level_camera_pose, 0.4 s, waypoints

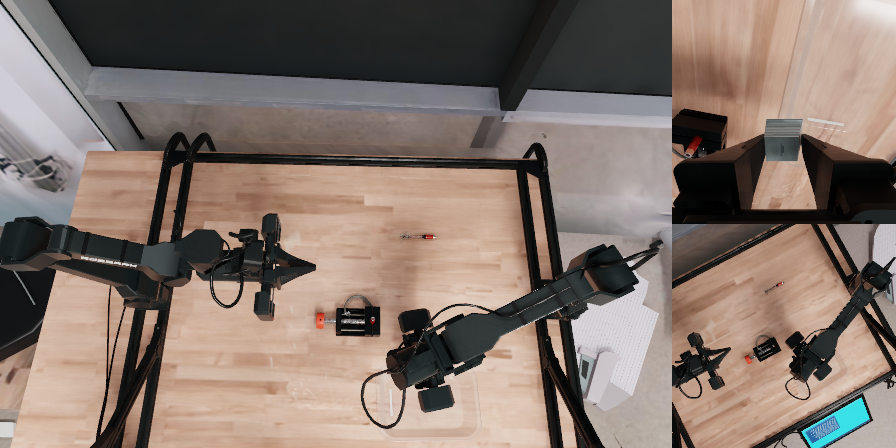R 164 1029 121, -21 98 -3, 20 1 -98, 30. Camera 1124, 1 92 39, 100 -1 0
R541757280479598497520501402030

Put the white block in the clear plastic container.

R539760265479598499505500400000
